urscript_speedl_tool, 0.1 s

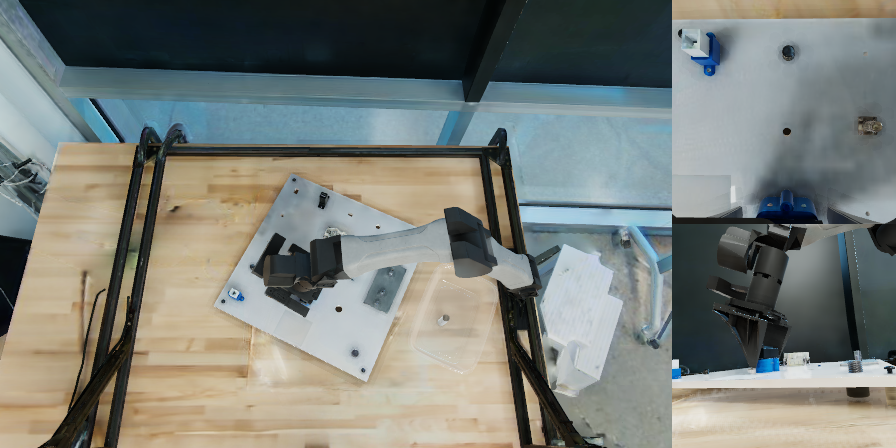R -42 1017 270, -33 93 15, 43 1 90, 74. Camera 1067, 2 92 40, 100 -2 0

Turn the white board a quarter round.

speedl(in_tool([0.000, 0.000, 0.000, 0.00, 0.00, 0.02]), a=5)
rq_move(7)
